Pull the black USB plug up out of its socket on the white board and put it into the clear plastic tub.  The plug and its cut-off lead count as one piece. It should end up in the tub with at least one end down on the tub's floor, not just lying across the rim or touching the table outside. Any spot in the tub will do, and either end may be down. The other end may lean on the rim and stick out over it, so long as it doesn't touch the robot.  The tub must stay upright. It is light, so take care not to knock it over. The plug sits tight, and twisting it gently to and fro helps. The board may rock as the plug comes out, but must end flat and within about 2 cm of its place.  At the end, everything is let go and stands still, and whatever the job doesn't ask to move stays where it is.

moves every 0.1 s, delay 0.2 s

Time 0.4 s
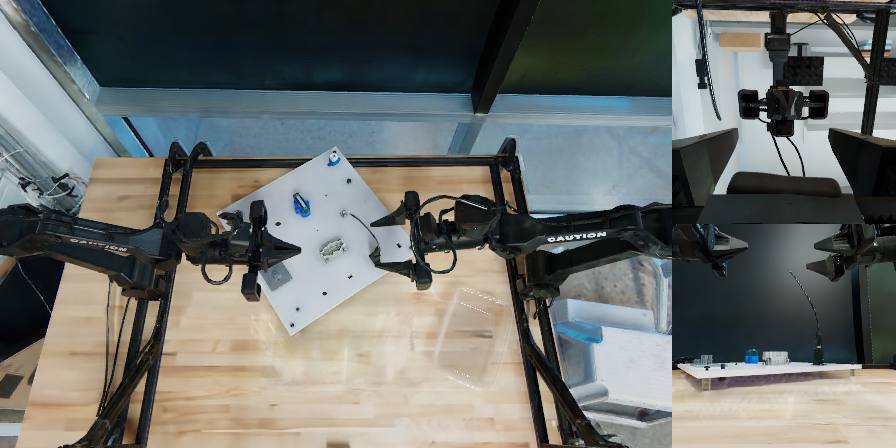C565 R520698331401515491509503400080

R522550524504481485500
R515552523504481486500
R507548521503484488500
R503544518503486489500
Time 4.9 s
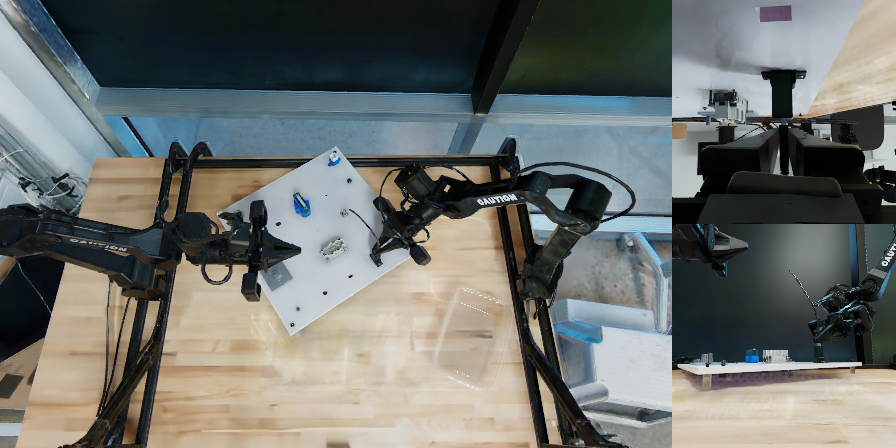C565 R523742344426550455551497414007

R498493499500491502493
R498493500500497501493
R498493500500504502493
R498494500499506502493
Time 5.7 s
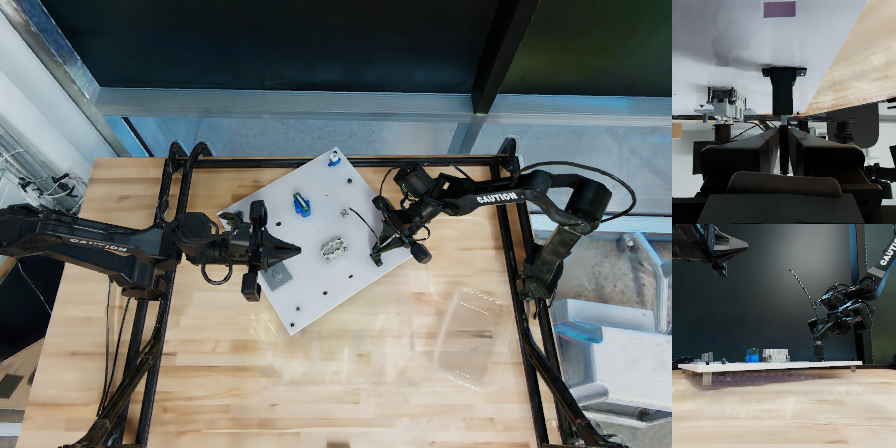C565 R523741343427550453553497415007

R498494500
R499493500
R499492500
R500497500
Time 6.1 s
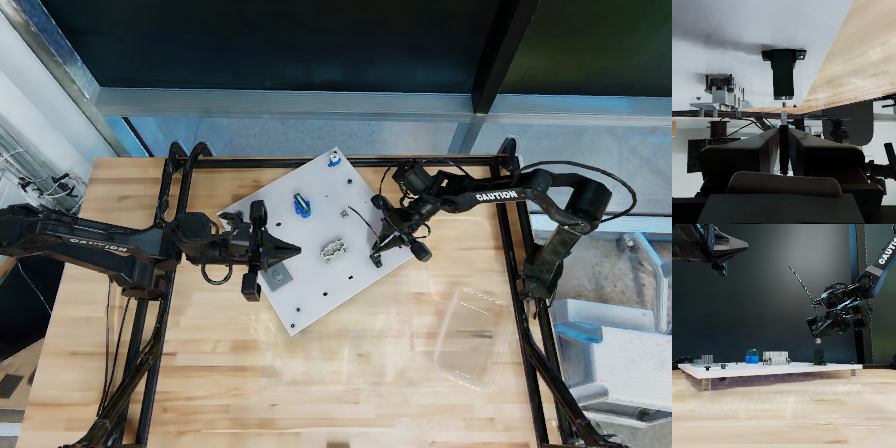C565 R523738343428549451555497417007

hold
hold
hold
R502496498504498498493
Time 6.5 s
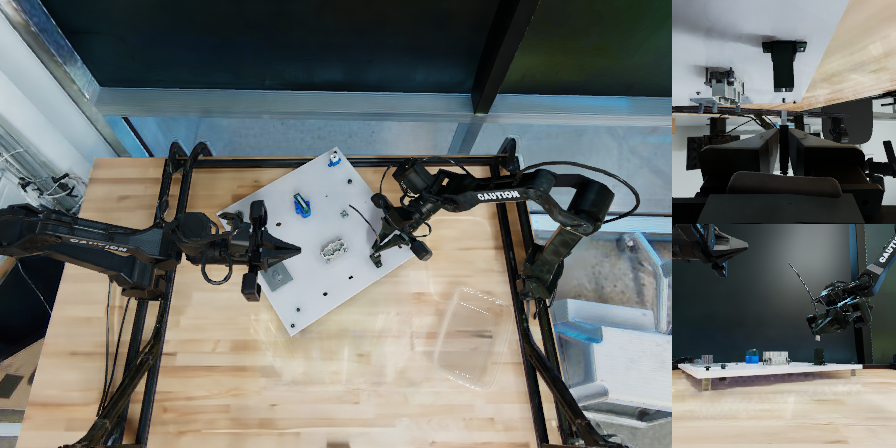C565 R523737343428548451555498417008

R505492496507495495493
R516489489511492491493
R527489482514490488493
R538491474517488487493
R547494468517488486493
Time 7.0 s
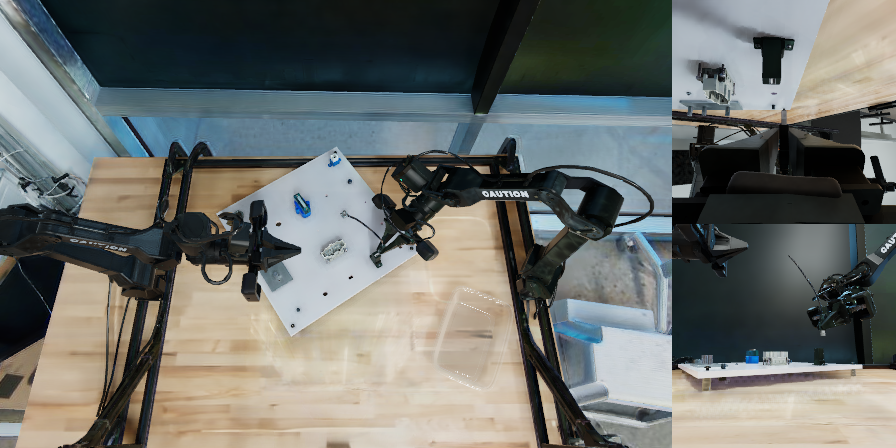C565 R526735341434557451560500420008

R551499465516488487493
R551503465515489487493
R551506466514490488493
R551507466514491489493
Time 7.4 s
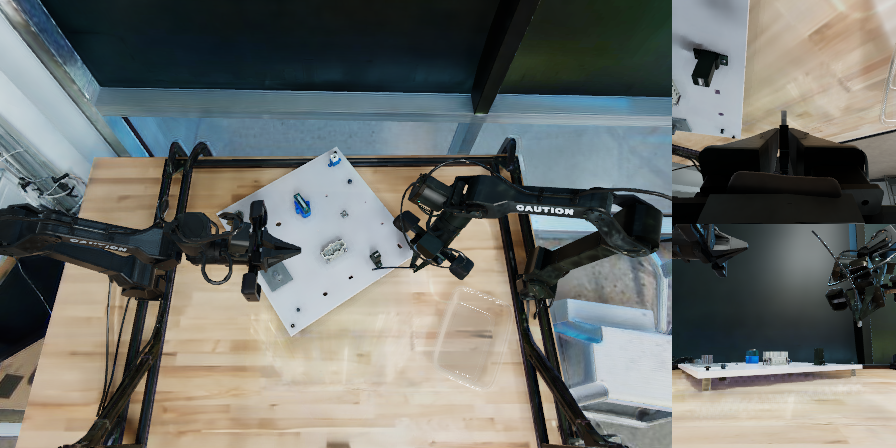C565 R546732327458580458575505434008

R551510467515490488493
R550512467515490488493
R544514472515490488493
R539515476514491488493
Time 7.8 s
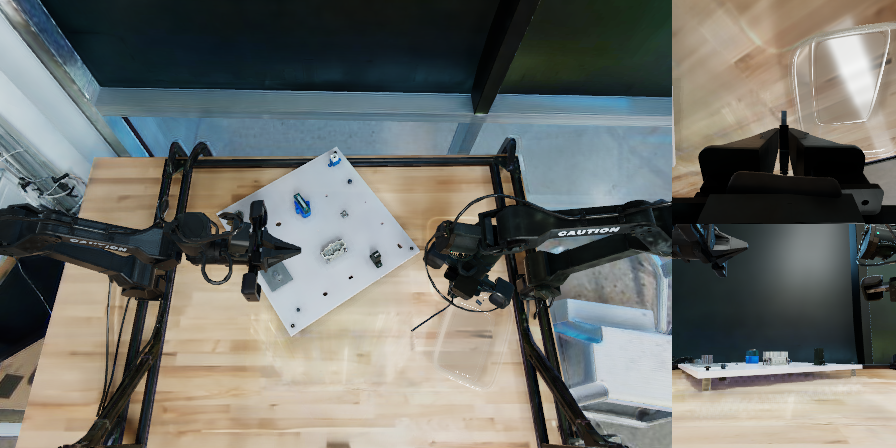C565 R566735313477593471585504447008

R528513483511493491493
R520511487509493493493
R511508494507496495493
R507506496504497496493
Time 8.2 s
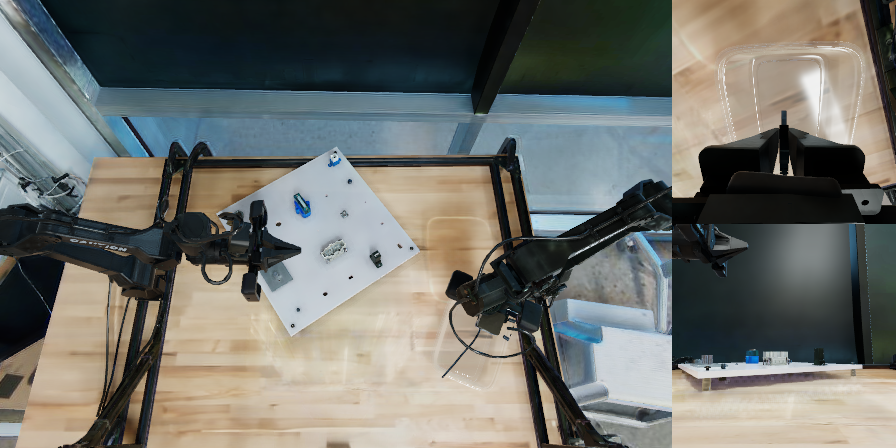C565 R579740305493599485590500457008

R503502498
hold
hold
hold
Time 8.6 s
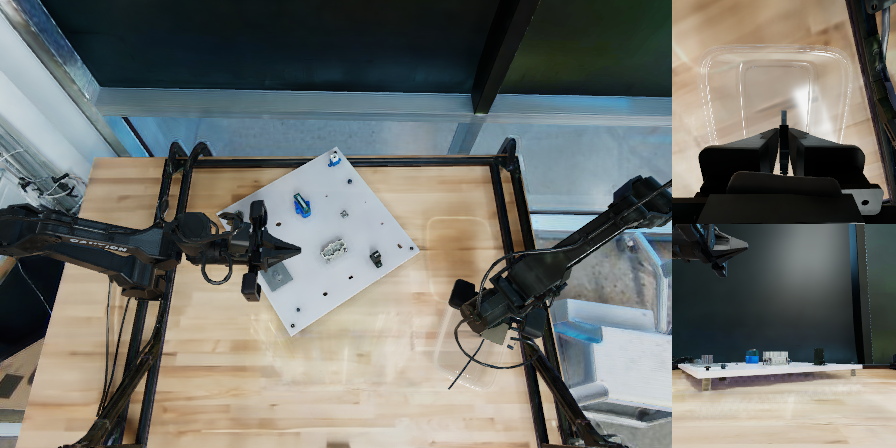C565 R583742303498600492592498462008

hold
R500506500
R499511500
R500518501
R500522500
R501524500
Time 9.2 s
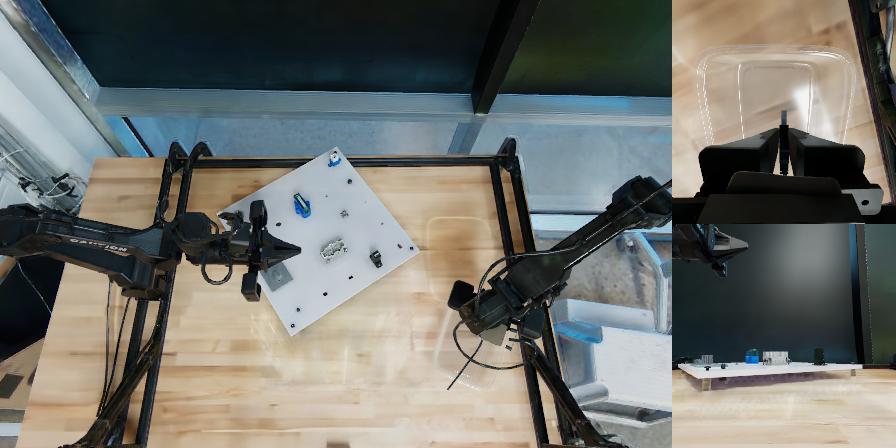C565 R583744303499600492592498462008

R500523500
R500520500
R500517500
R501512500
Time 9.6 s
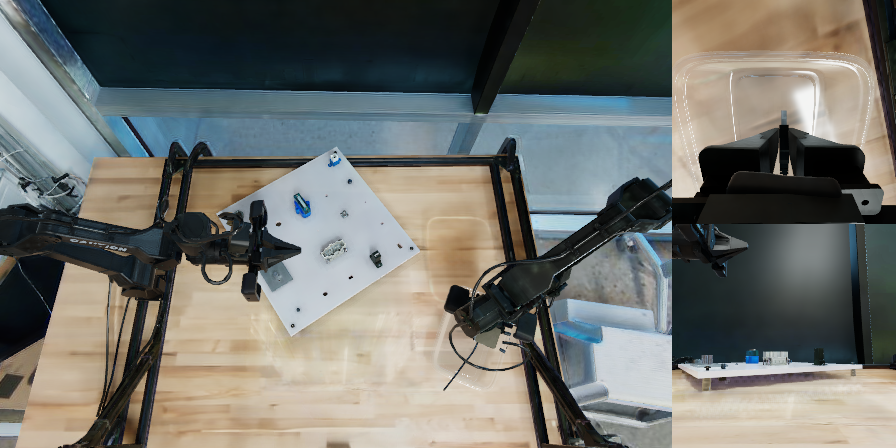C565 R583754304499600492592498462008

R501508500
R500504500
hold
hold
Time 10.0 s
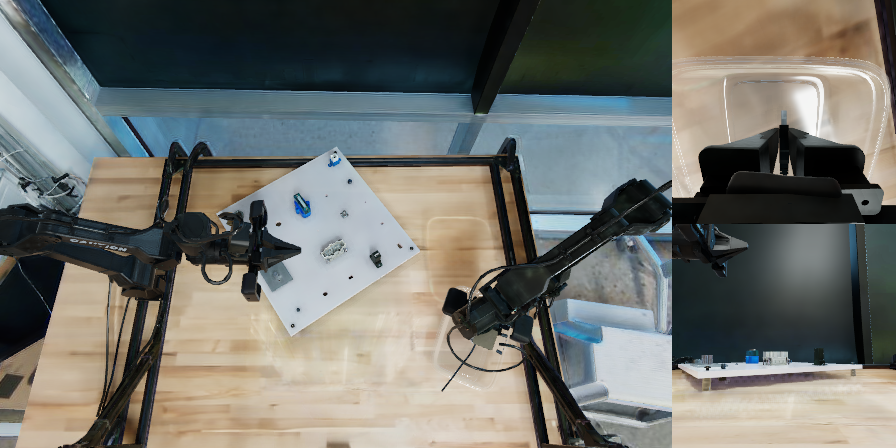C565 R583758304499600492592498462008

hold
R500502500
R500504500
R501506500
R500506500
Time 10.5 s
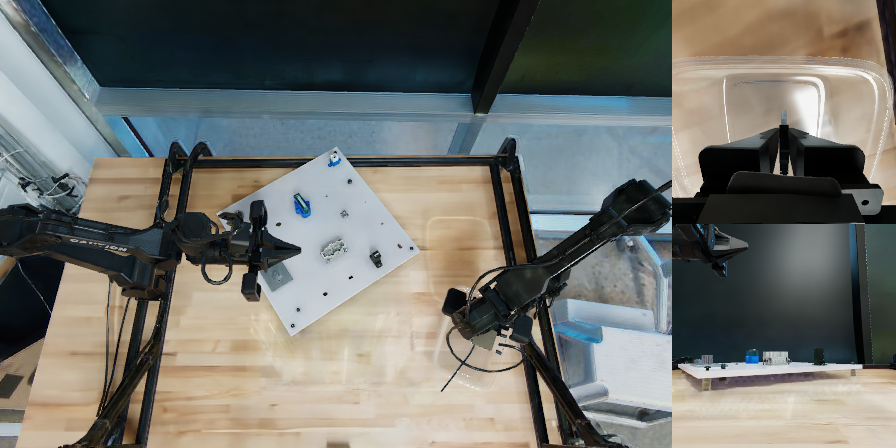C565 R583759303499600492592498462008

R500505500
R501505500
R501506500
R500506500
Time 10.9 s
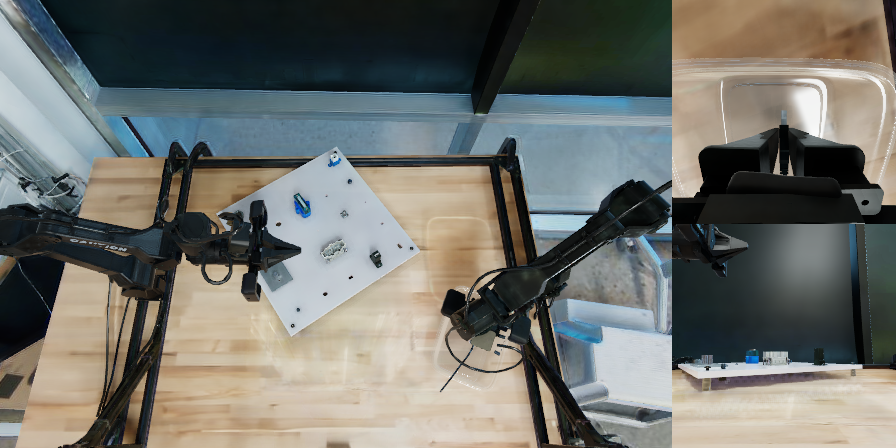C565 R583761303498600492592498462008

R500500500
R500500500
hold
hold
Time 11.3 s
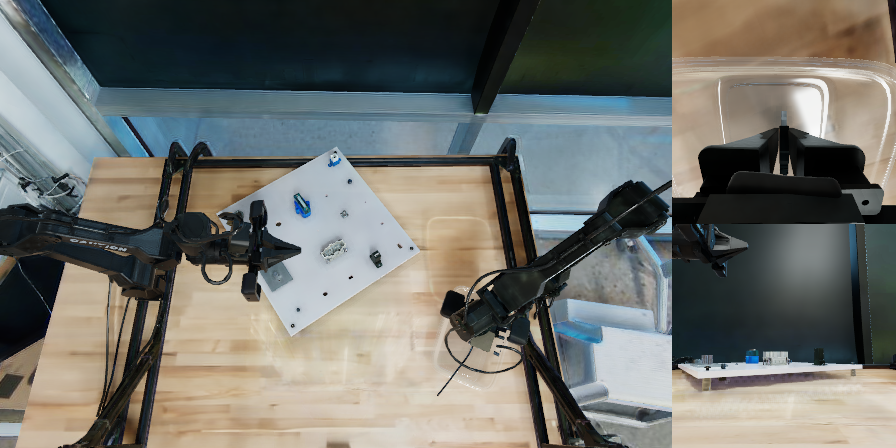C565 R582762303499600491592498462008

hold
hold
R501501501500500500533
R501501500500500500533
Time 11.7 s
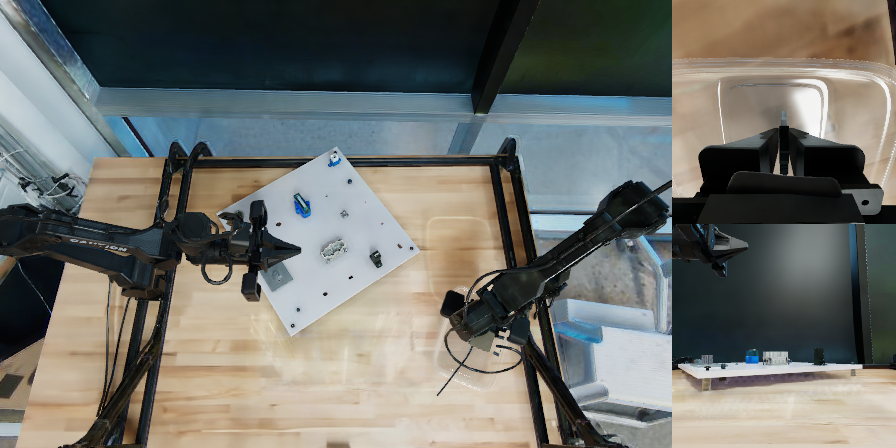C565 R582762303499600491592498462008

R501500500500500500526
R500500501500500500507
hold
hold
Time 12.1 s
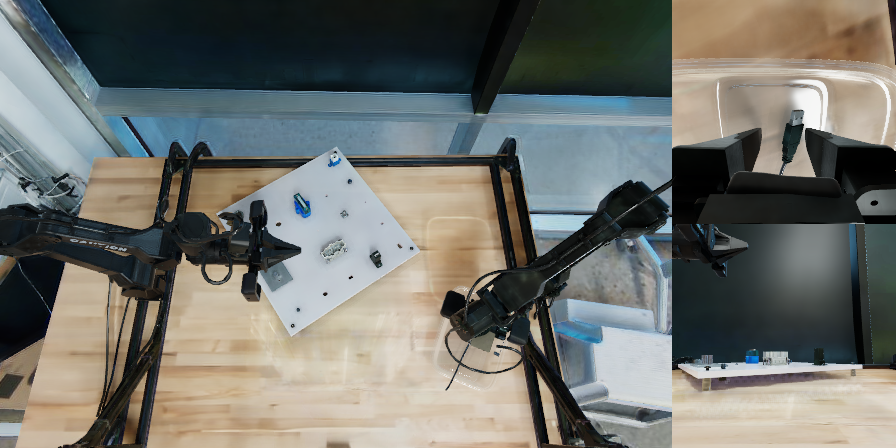C565 R583762303499600491592498462039

hold
R500490500
R500479500
R498463503
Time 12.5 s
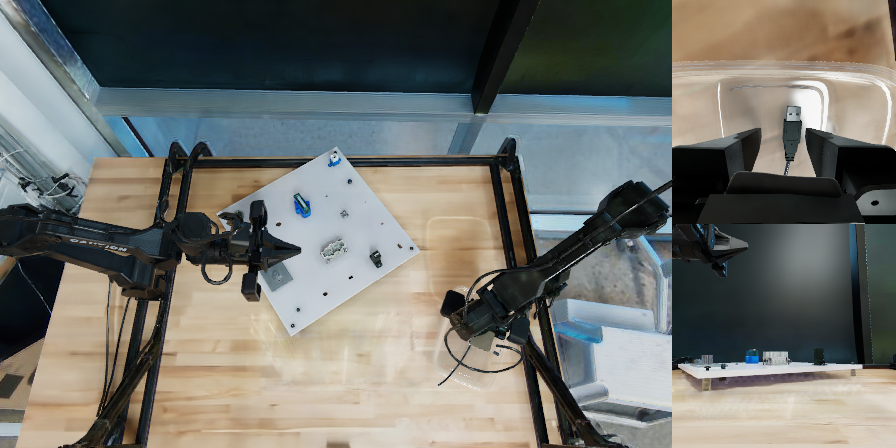C565 R582762303498600491592498462039

R497454506
R495451512
R493453517
R490464523
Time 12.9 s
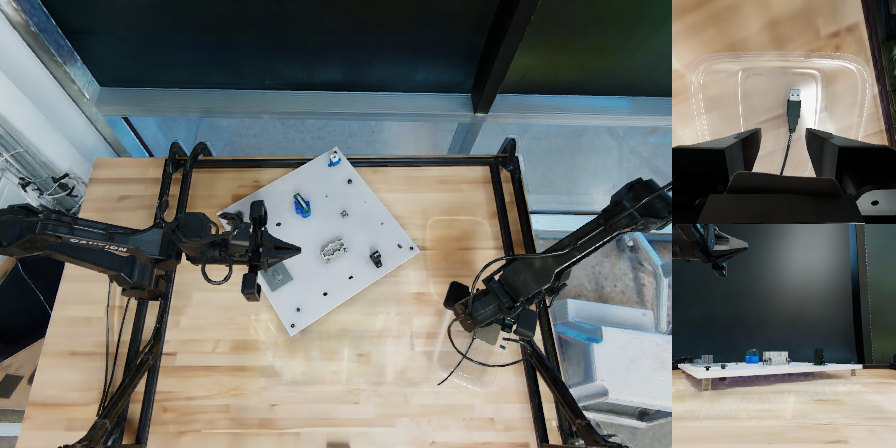C565 R581747305499600491592498462039

R488474526
R490486521
R493493516
R497498508
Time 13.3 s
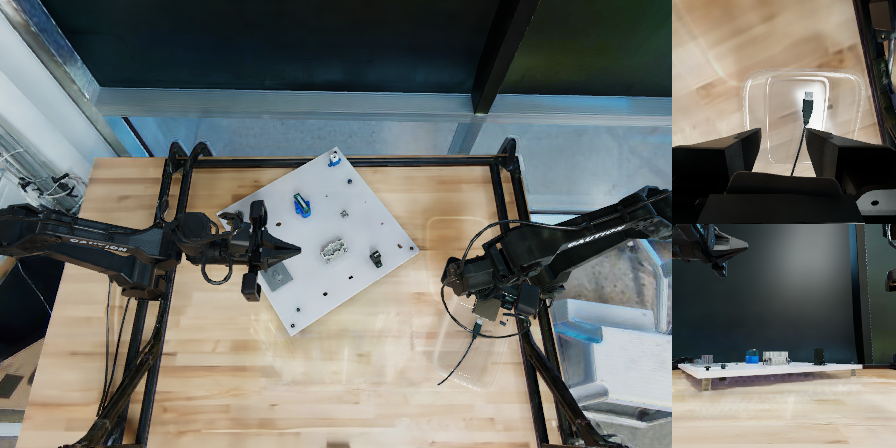C565 R578734314498600491592498462039

R499499503
hold
hold
hold
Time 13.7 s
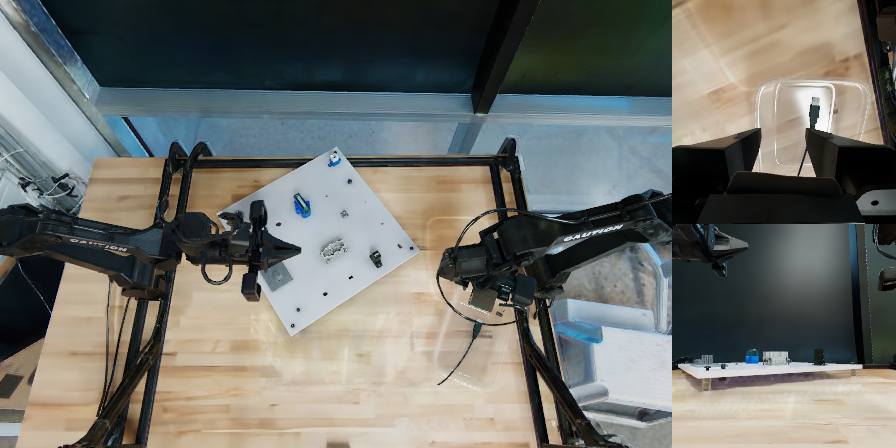C565 R576733317498600491593498462039

hold
hold
hold
hold
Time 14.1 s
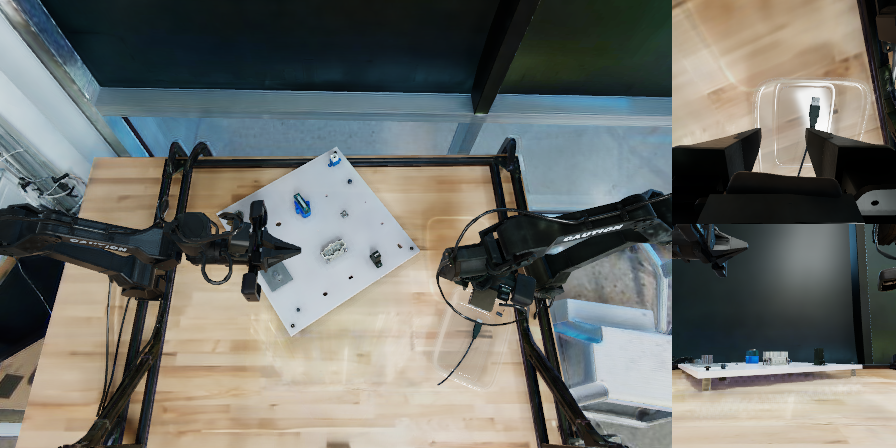C565 R576733317499600491593498462039

hold
hold
hold
hold
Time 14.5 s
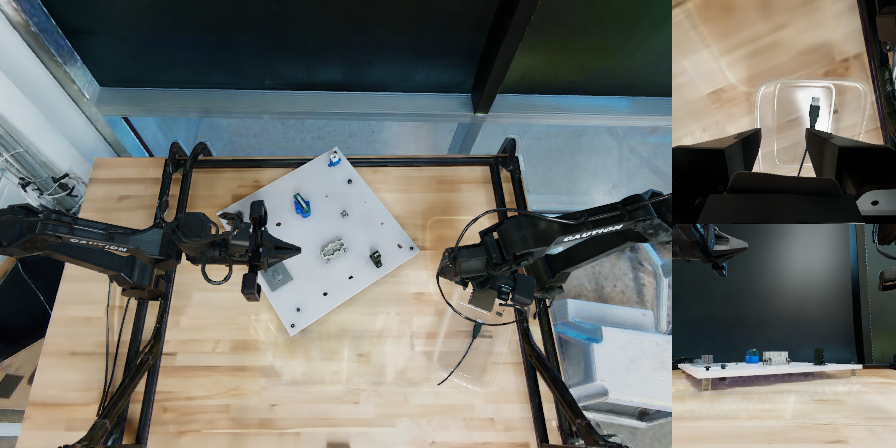C565 R576733317499600491593498462039

hold
hold
hold
hold
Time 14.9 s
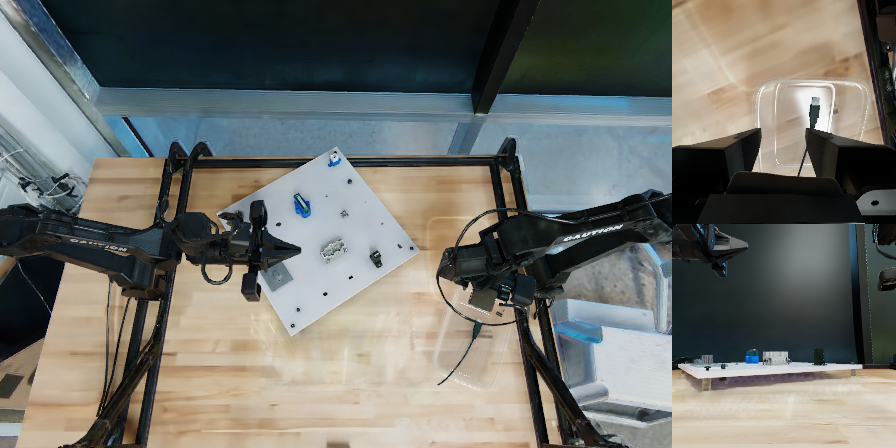C565 R576733317499600491593498462039

done
